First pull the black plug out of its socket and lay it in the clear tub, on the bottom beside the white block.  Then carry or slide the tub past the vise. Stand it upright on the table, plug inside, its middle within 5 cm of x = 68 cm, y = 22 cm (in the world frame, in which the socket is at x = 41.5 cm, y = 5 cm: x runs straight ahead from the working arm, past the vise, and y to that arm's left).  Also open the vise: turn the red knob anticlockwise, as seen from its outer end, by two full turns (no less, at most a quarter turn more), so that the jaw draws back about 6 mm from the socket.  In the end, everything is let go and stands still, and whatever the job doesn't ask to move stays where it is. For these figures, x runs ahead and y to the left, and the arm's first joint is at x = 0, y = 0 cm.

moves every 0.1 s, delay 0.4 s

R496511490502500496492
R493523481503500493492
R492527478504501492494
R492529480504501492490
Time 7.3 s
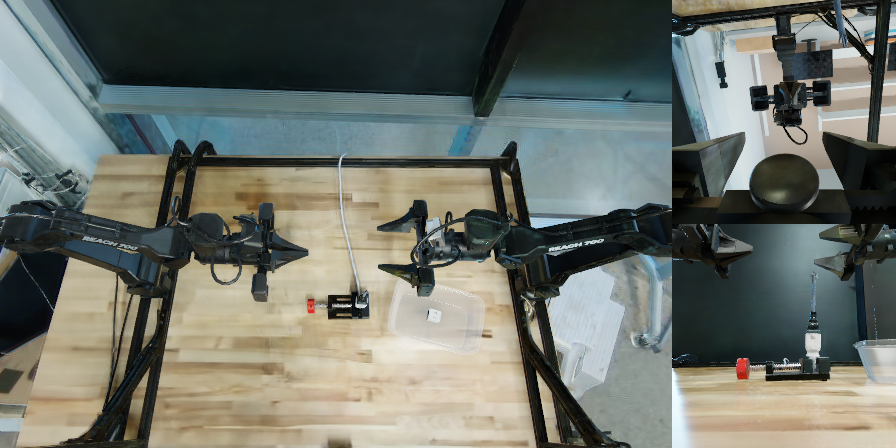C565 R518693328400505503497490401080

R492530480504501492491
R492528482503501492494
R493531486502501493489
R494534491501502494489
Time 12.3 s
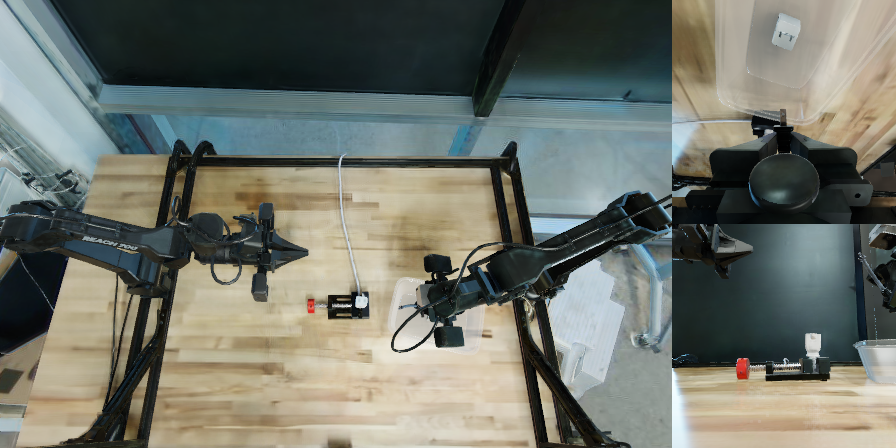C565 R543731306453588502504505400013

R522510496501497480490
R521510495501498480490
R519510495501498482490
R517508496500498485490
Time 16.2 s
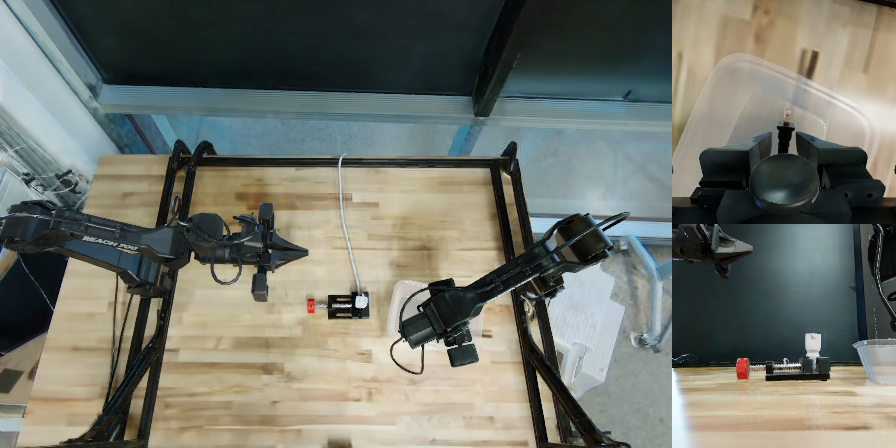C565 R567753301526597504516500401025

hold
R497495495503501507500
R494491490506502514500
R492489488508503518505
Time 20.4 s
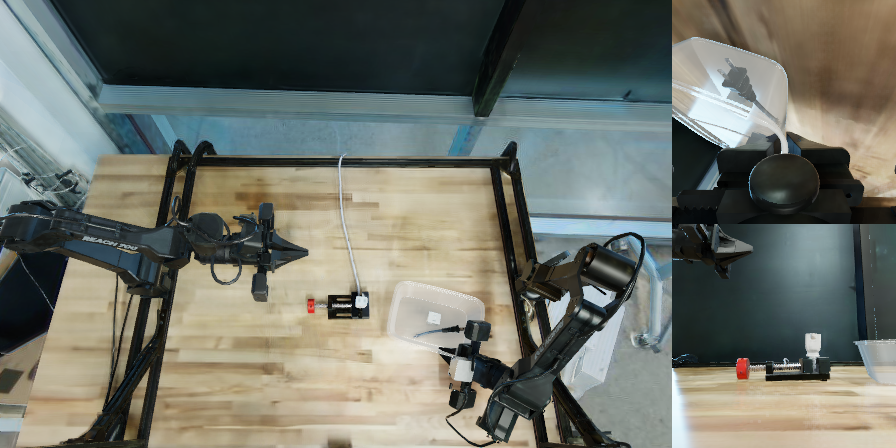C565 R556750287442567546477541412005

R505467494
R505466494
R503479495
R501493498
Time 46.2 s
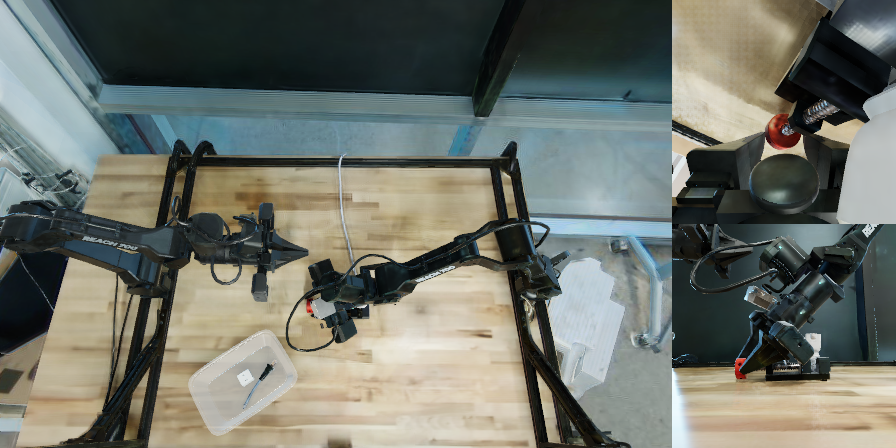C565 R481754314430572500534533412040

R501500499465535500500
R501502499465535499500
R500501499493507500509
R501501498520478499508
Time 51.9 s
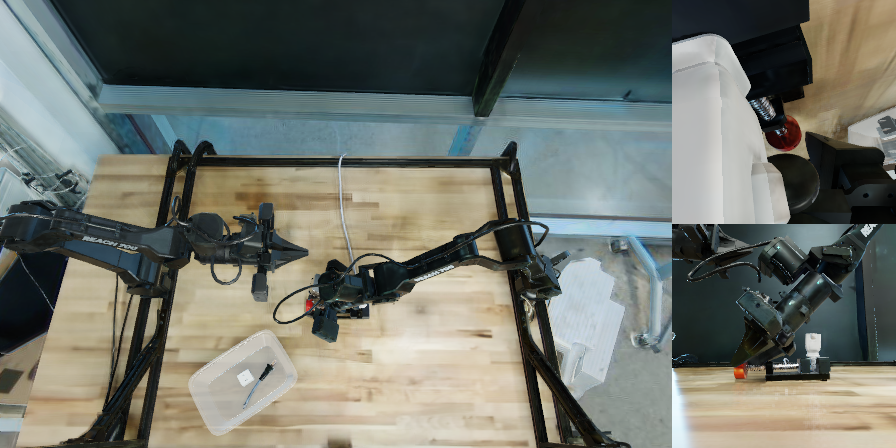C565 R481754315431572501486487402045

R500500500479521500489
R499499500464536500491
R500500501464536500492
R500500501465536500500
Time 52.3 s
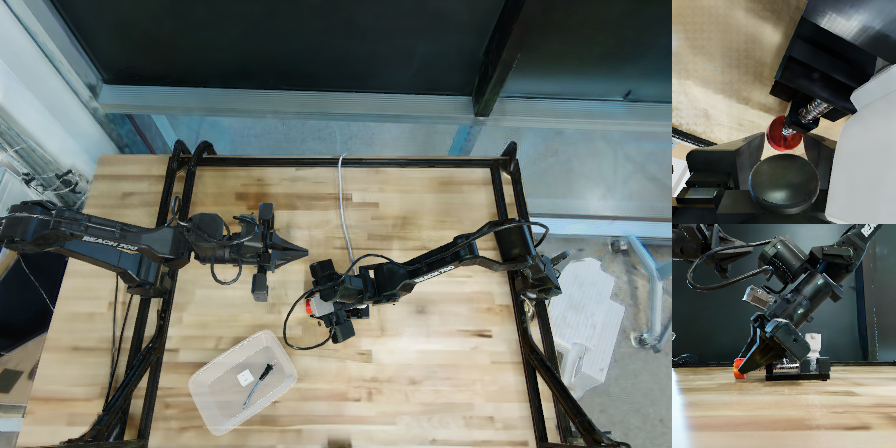C565 R481754314431572500531530410039

R500501500465536500500
R500501499493507500509
R500501499521479499508
R500500500536464499506
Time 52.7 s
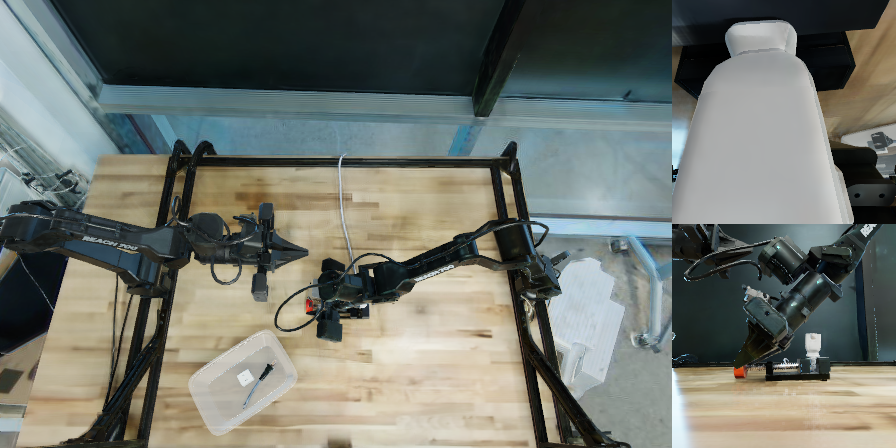C565 R481754315430572501487488402037

R500501500536464500500
R500501501535465500494
R500500500536464500494
R500500501507493500486
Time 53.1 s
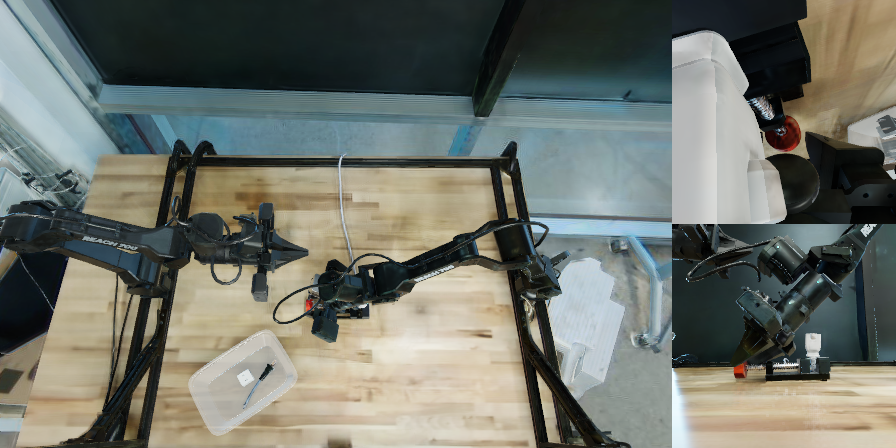C565 R481754315431572501486487402045

R500501500478522500489
R499500500464537500491
R500500501465536500492
R500500500465535500500
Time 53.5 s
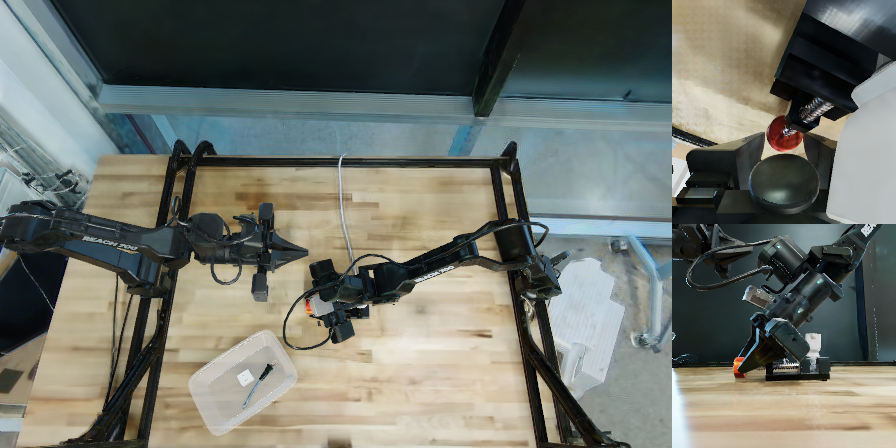C565 R481754314431572500531530410039

R500501500464535500500
R500501500493507500509
R500501500522479500508
R500501499536464500507
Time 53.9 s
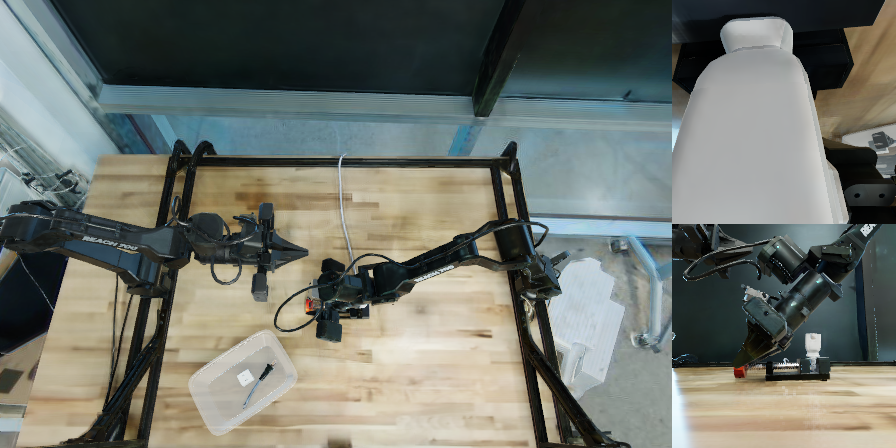C565 R481754315430572501486488402037

R500501500536464499500
R500501501535465499494
R500500500535464500493
R500500500521479500495
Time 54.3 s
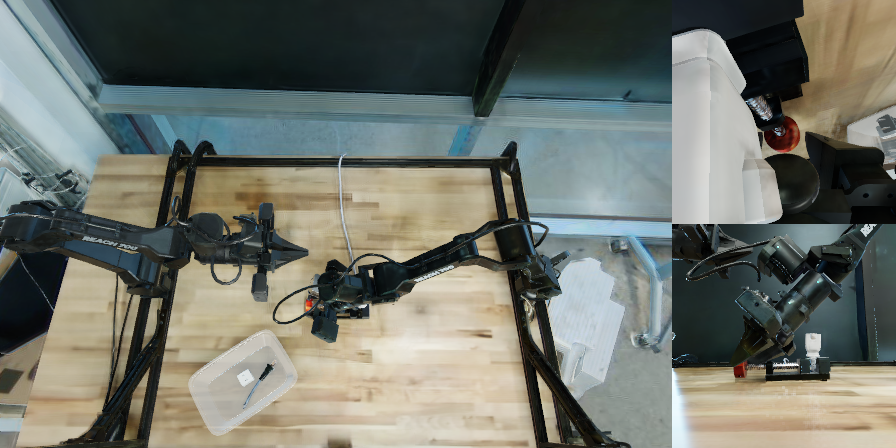C565 R481754314430572501486487402045

R500501501508493500500
hold
hold
hold
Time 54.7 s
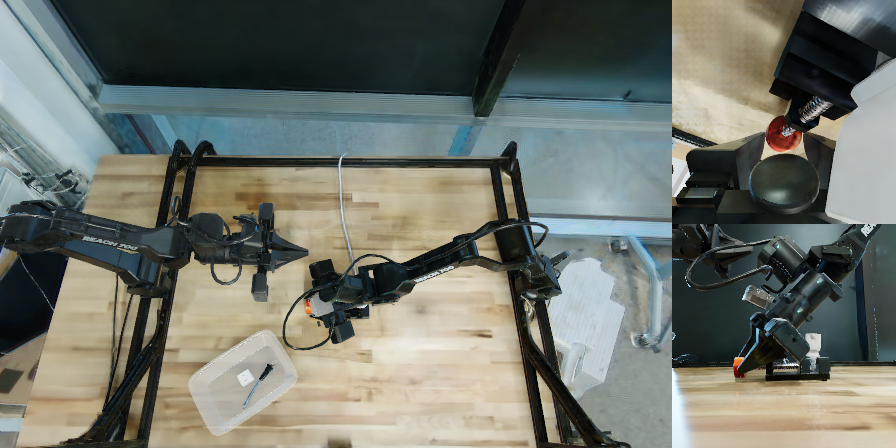C565 R481754314431572500533532411039

hold
R500501500486514500490
R500500499472528500490
R500501500464536500491
R500501501464536500492
R500500500464535500500
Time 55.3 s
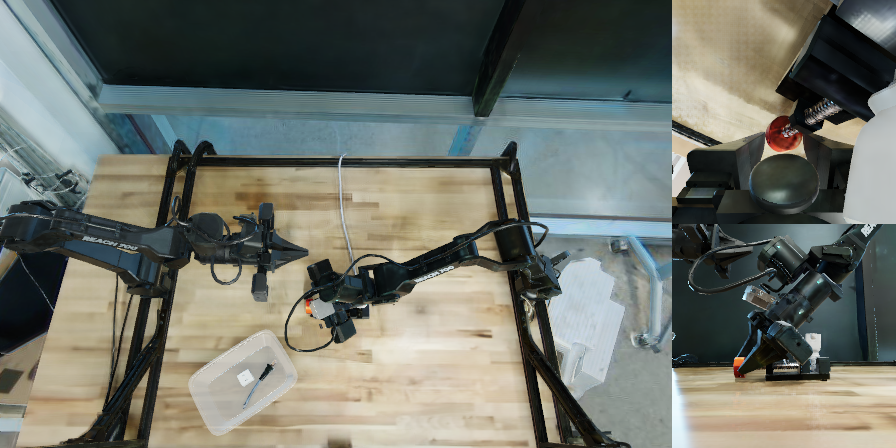C565 R481754314431572500533532411039

R500500500464535500500
R500500500493507500509
R500501498521479500508
R500501498536464500507
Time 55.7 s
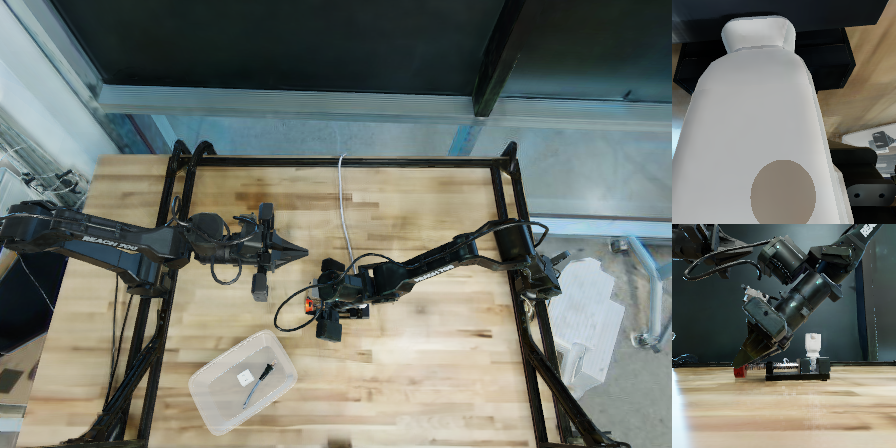C565 R480754315430572501486488402037

R500500500536464499500
R501500500535465499494
R500499500536464500493
R500500501507493500485
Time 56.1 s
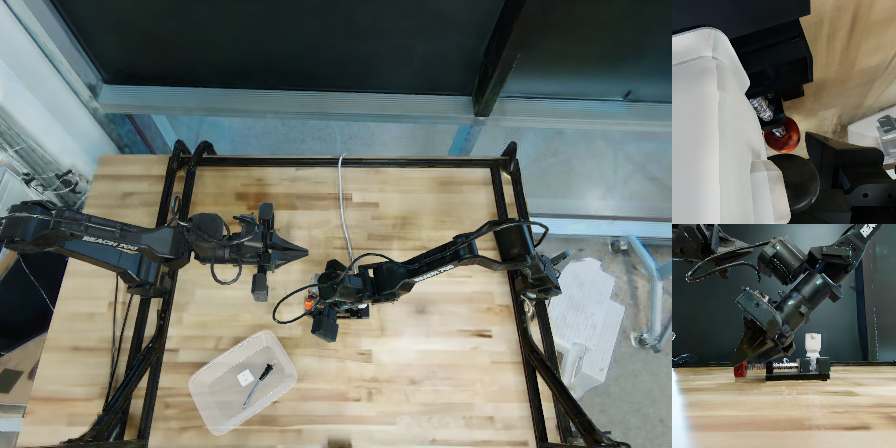C565 R481754315430572500486487402044

R499500500479521500489
R499499500464537501491
R500500500464536500492
R501501500465535500500
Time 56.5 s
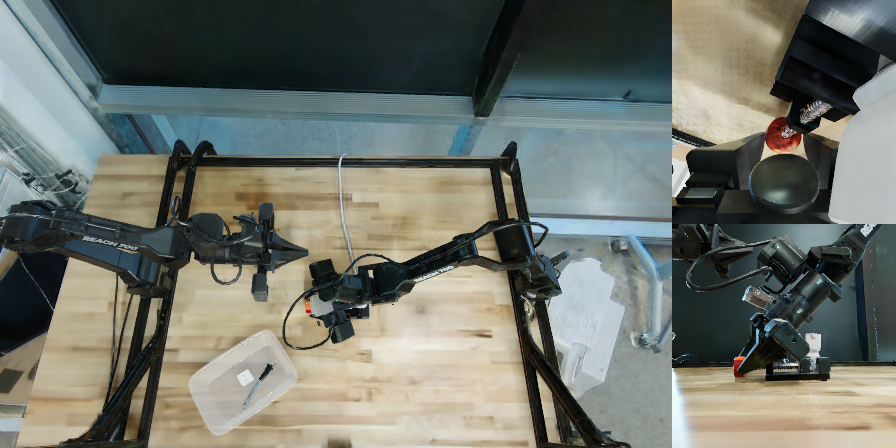C565 R481755314431572500531530410039

R500499500465535500500
R500500499493507500509
R500500499521479500508
R500500498535464500506
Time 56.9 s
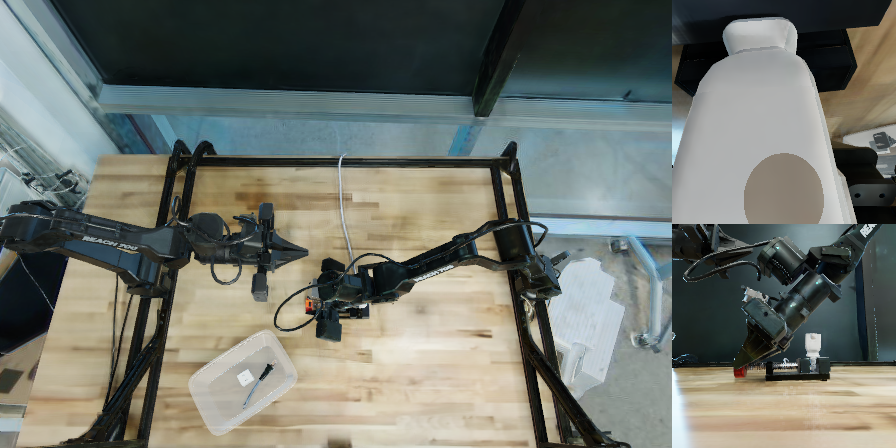C565 R481754315431572501486488402037

R500500500535465500500
R500500500535465500494
R500500500536465500494
R500500500507493500486
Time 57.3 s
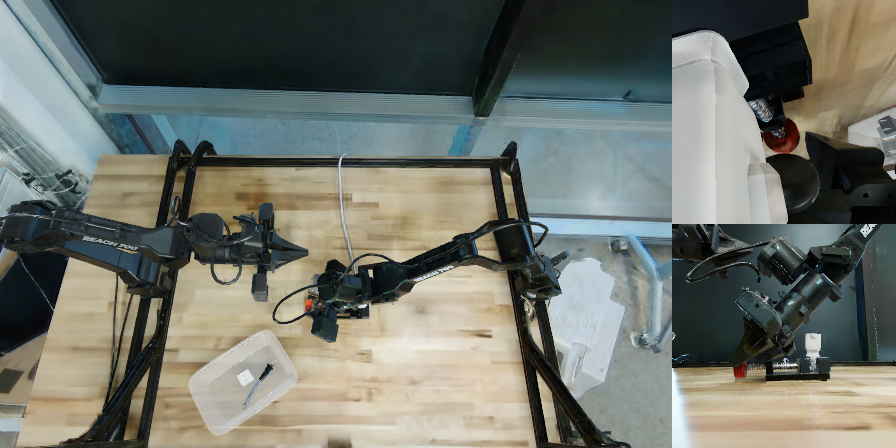C565 R481754315431572501486487402044

R500500500479521500489
R499500500464536500491
R500500500464536500492
R500500499464535500500
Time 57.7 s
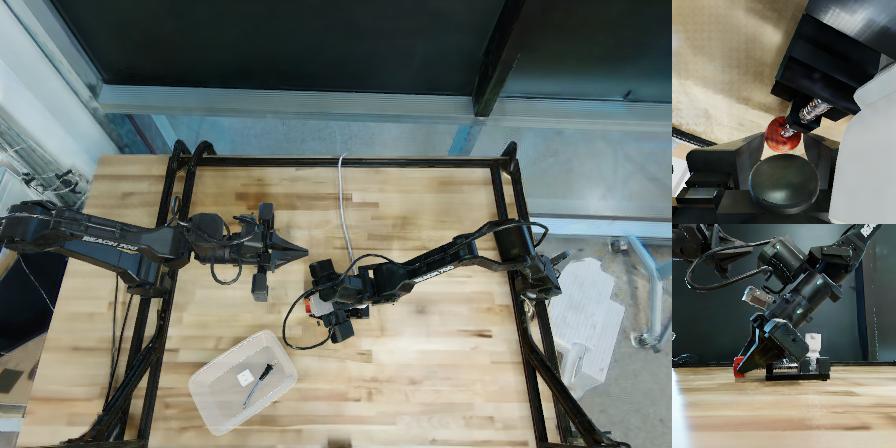C565 R481754314431572501530530409039

R500500499464535500500
R500500499493507500509
R500500498521479500508
R500500499536464500507
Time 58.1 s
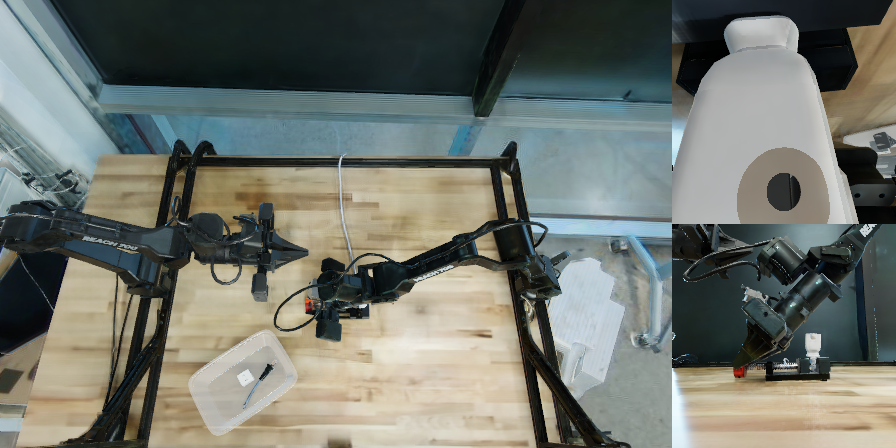C565 R480754315431572501486488402037

R500500500535464500500
R500500501535465500493
R500500500536465500493
R500500500507493500485
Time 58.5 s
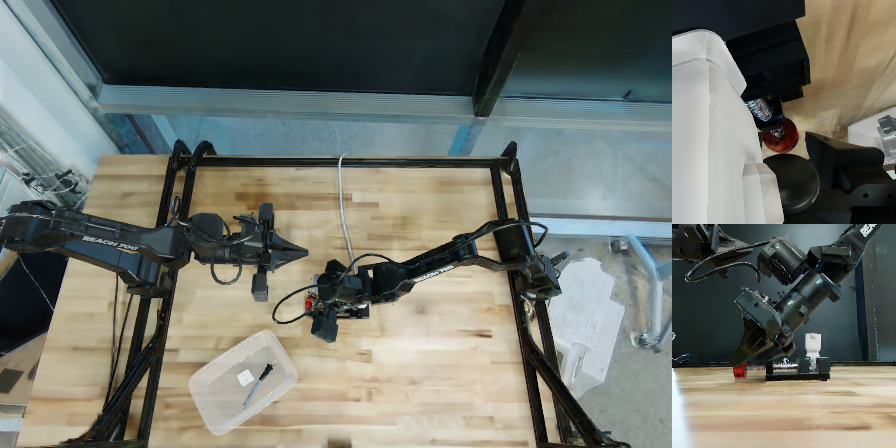C565 R481754315431572501479481404044

R499499499479521500489
R499499499464536500491
R500500499464536500492
R500499499465535501500
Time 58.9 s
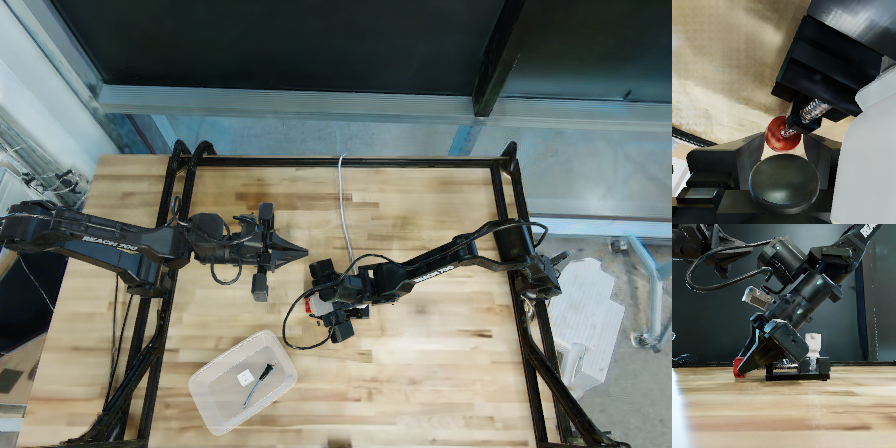C565 R481754315431572501530530410039

R500501499464535500500
R500500499492507500509
R500500498521478500508
R500500499536464500507
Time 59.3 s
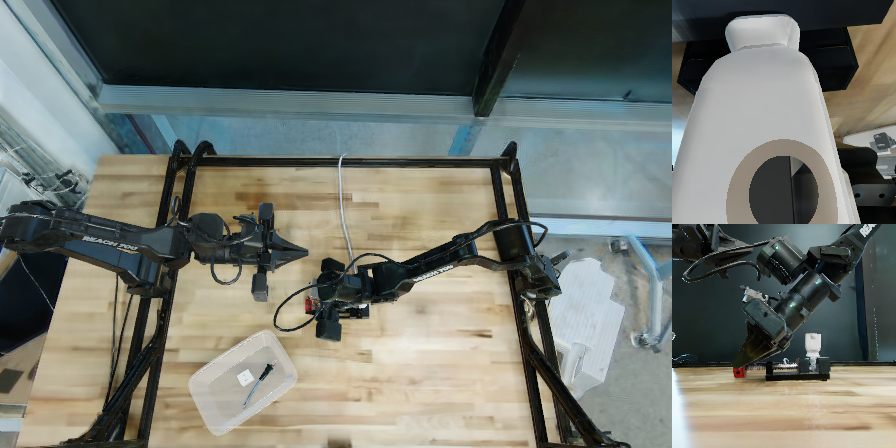C565 R480754315431572502486489402037

R500500500536465500500
R499500500535465500494
R500500500535464499493
R500499500521479500495
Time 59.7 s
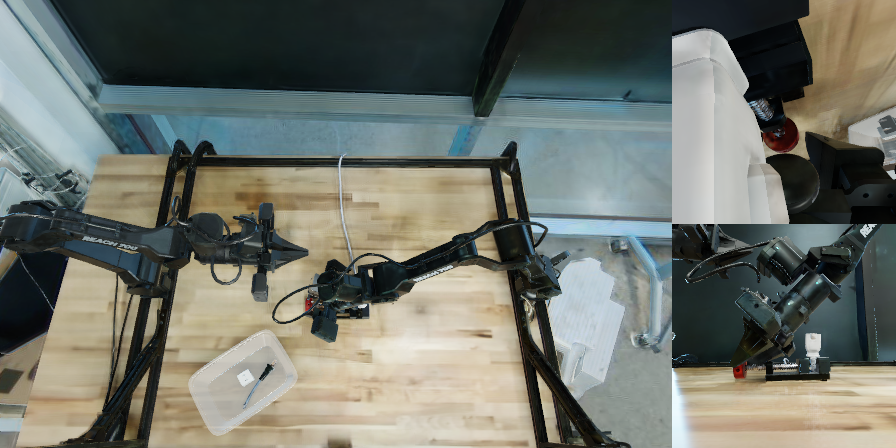C565 R480754315431572501486487402045

R499499500507493500500
R499500500
hold
hold
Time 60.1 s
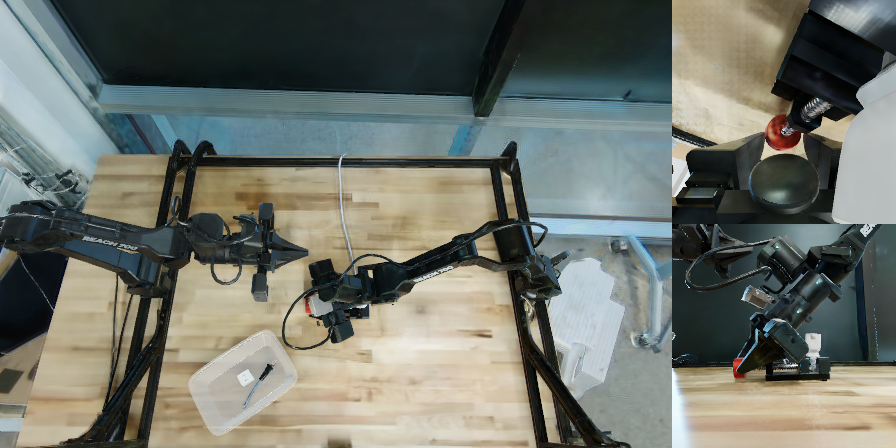C565 R481754314431572501533532411040

hold
hold
R500500500486514500489
R500500500472529500489
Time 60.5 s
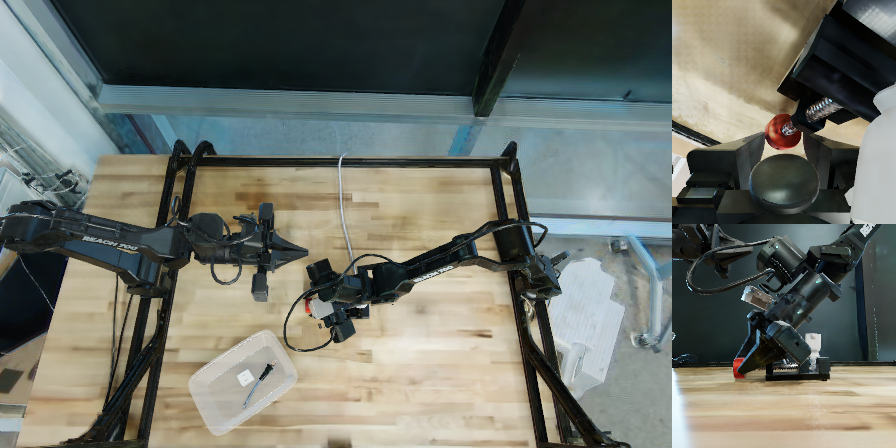C565 R480754314431572501535534412039

R500500500464536500491
R501500500464536500492
R501500500465535500500
R500501498465535501500
R500500499493507500509
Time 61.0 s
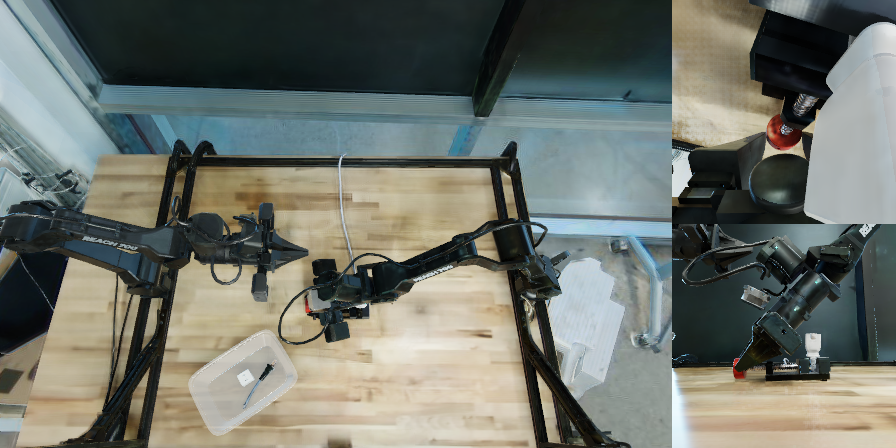C565 R480754315431572501511512401037

R501501499521479499508
R501501498536464499506
R500499500536464500500
R500500500535465500494
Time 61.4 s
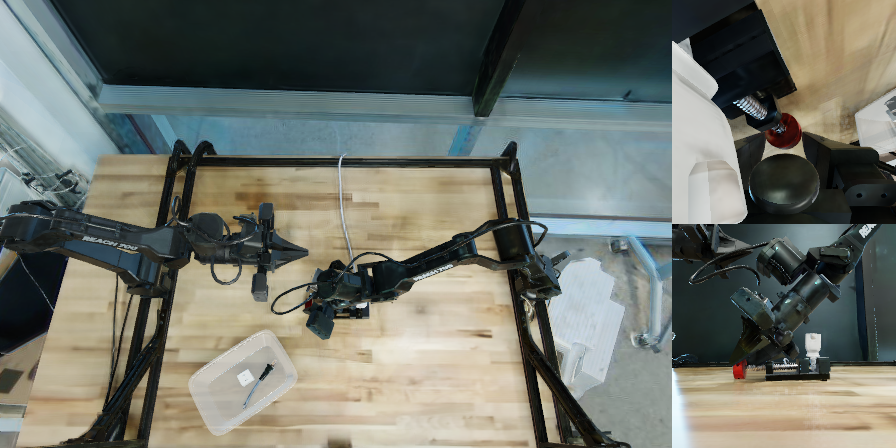C565 R480754316430572502466469411038

R500501501536464500494
R500500500507493500486
R500500500478522500489
R500500500463537500491
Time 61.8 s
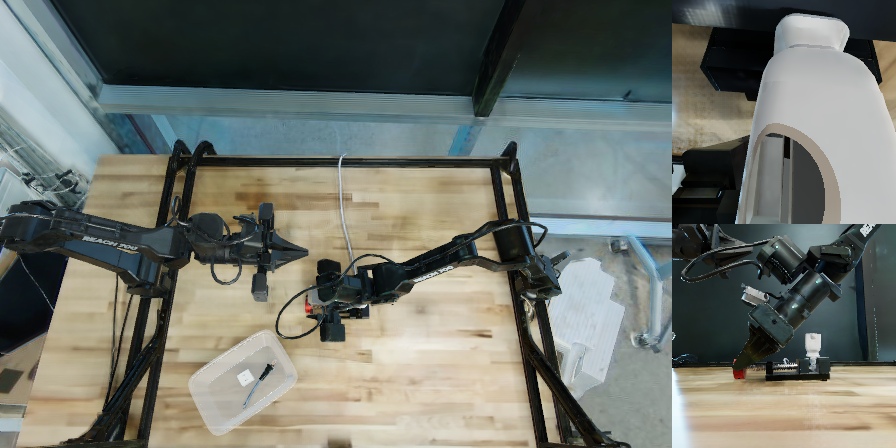C565 R480754314431572500511511401044

R500500499464535500492
R500500499465535500500
R501501500465536500500
R501501500493507500509
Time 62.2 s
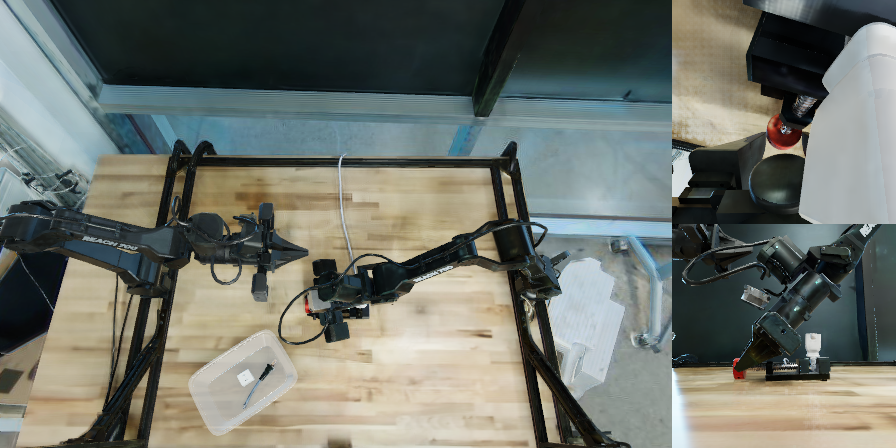C565 R480754315430572501510511401036

R501501499521478499508
R501500498536463499507
R500499499536464500500
R500500500535465500494
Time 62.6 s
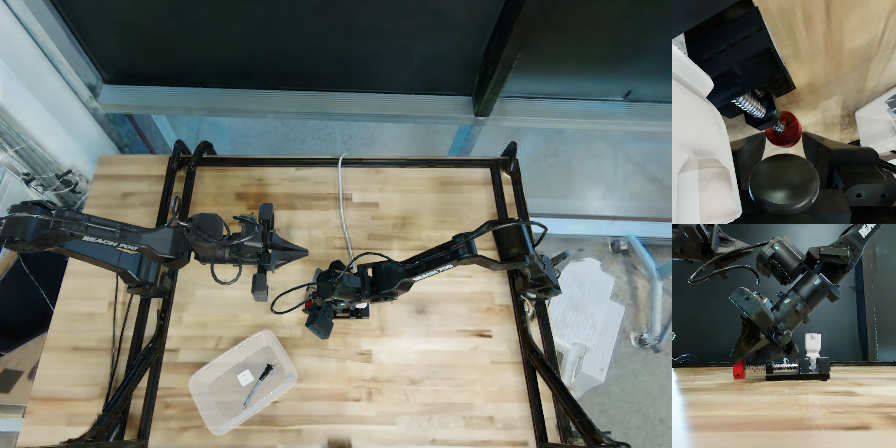C565 R480754316430571502466469411038

R500501500535465500493
R500500501507493500485
R500500500479521500489
R500500501464536500491
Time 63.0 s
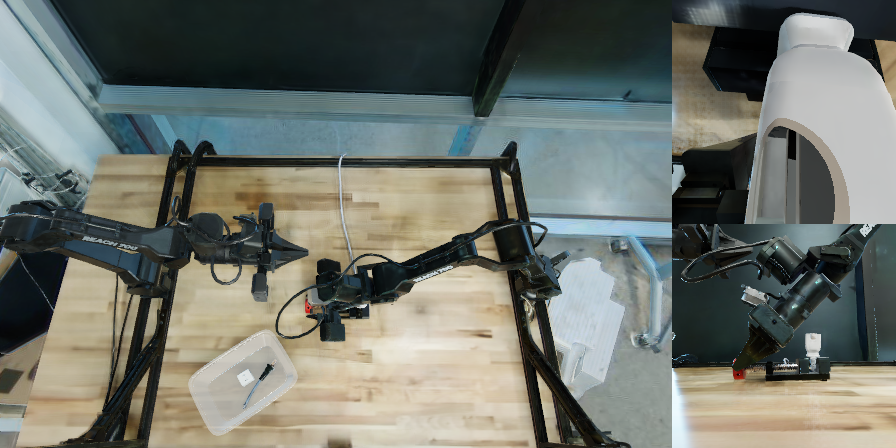C565 R480754314431572500511511401044

R501501500464536500492
R500501500465536500500
R500500499465535500500
R501500499479520500512
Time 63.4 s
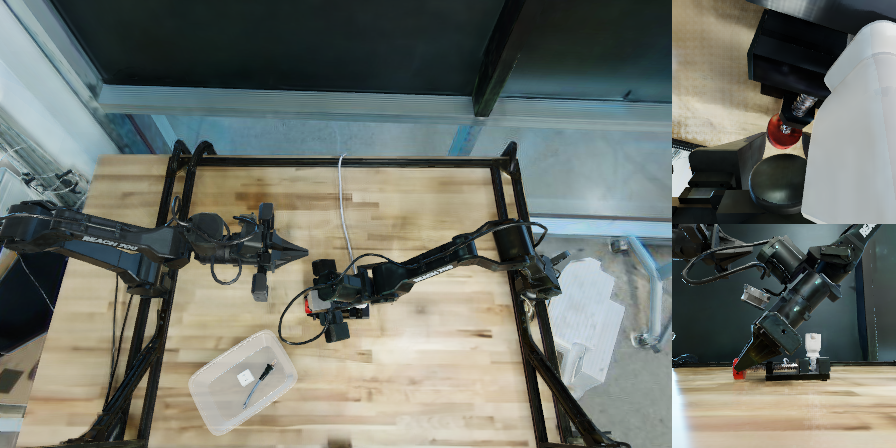C565 R480754315430572501511511401036

R501502498494505499512
R501502498501498499509
hold
hold
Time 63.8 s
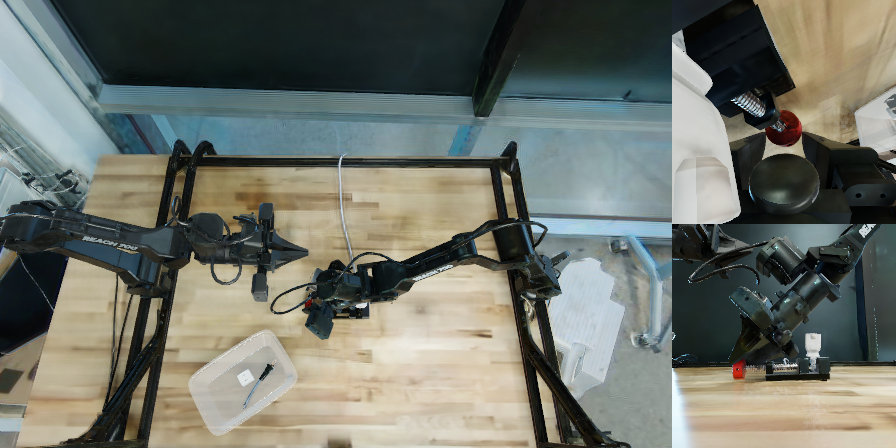C565 R480754316430571502464467412038

hold
R507488500504497500500
R513476500508493500500
R519466501511489500507
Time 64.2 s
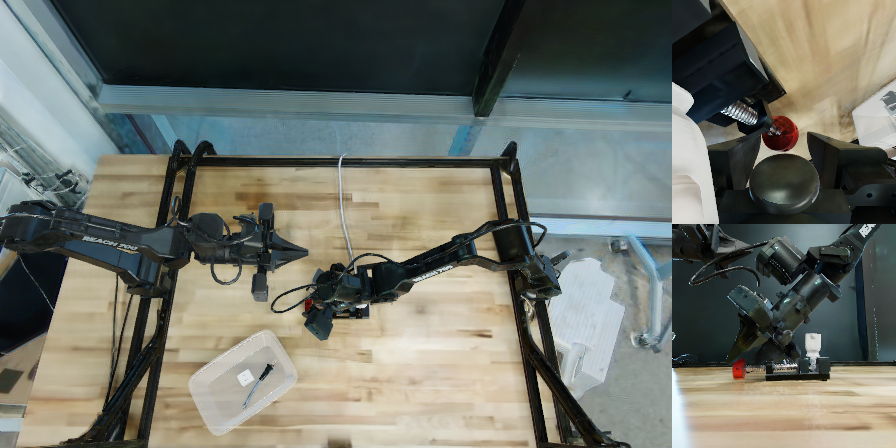C565 R480754314431572500464466413048

R522464500511488500507
R523462500512488500506
R523461499512488500500
R514476500507493500500
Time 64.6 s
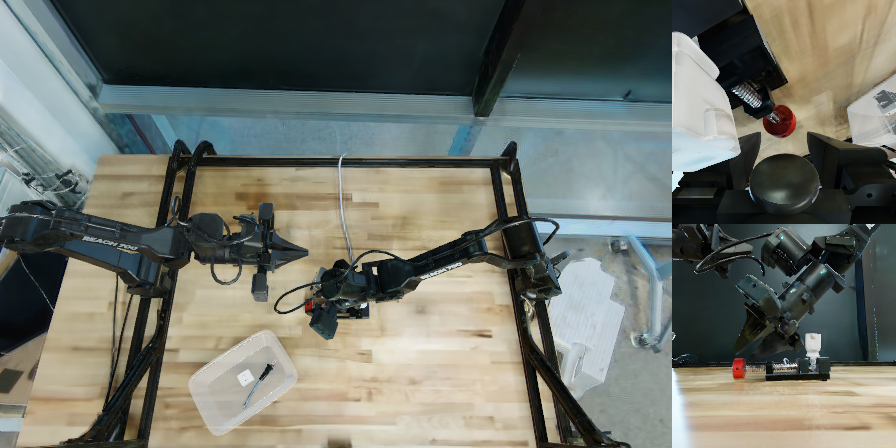C565 R483748315431572501469471409049

R505493500502498500500
hold
hold
hold
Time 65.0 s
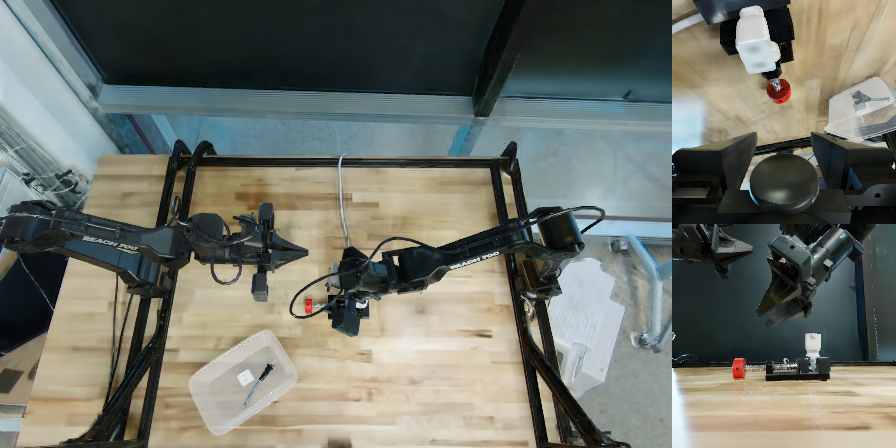C565 R492733314430572500485486402056

hold
hold
hold
hold
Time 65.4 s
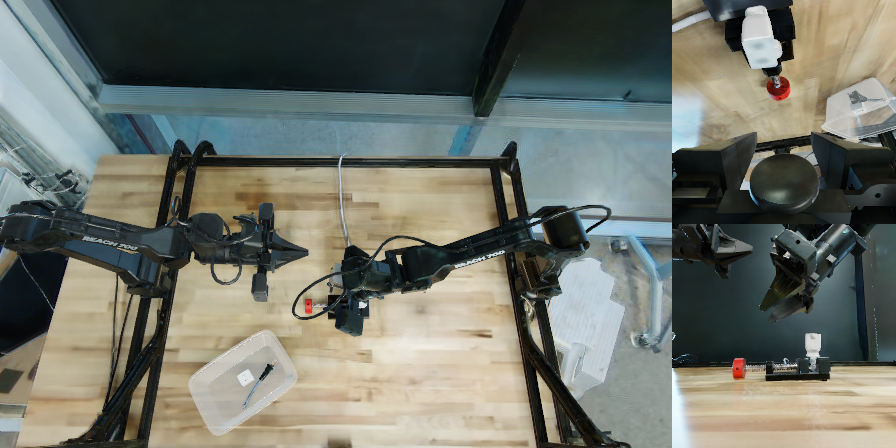C565 R492732314430572500486487402056

hold
hold
hold
hold
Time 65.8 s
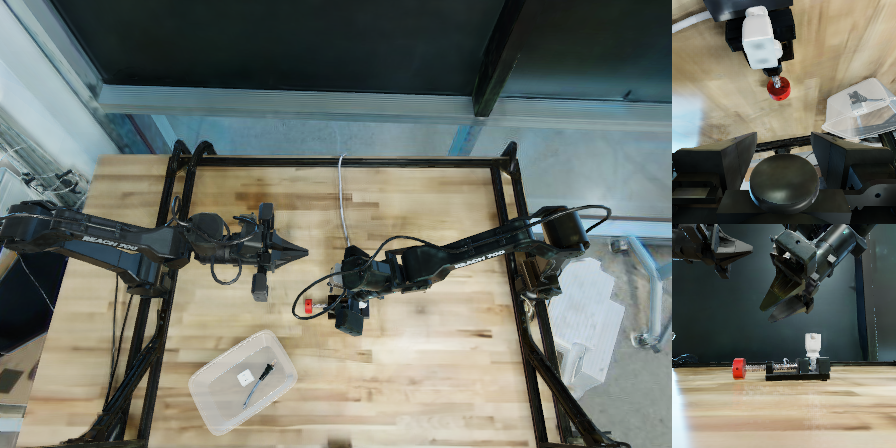C565 R492732314430572500486487402056

hold
hold
hold
hold
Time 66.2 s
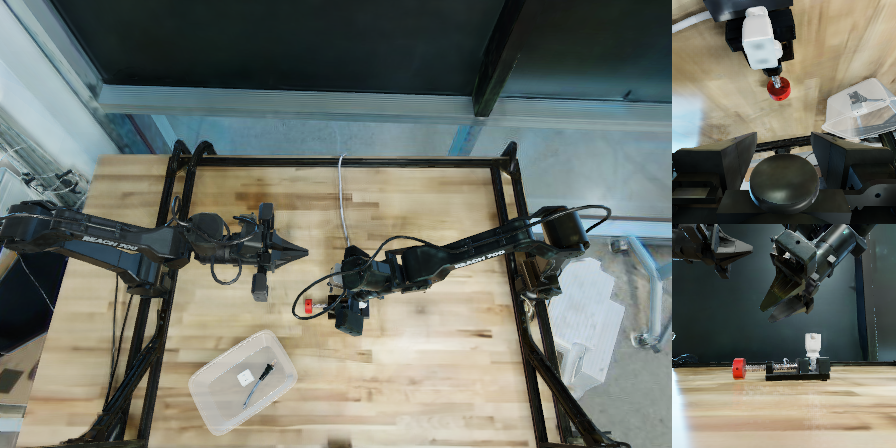C565 R492733314430572500486487402056

done
